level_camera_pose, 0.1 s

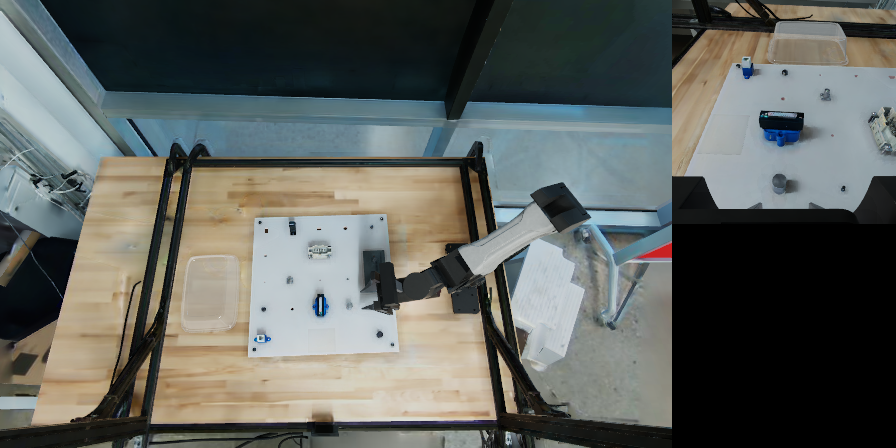R 90 995 222, -88 47 -5, -7 -3 100, 40. Camera 1072, 1 92 40, 100 -1 0
R523749305412547495493497600040

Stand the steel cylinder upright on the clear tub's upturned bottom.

R522747304410543494493500600040
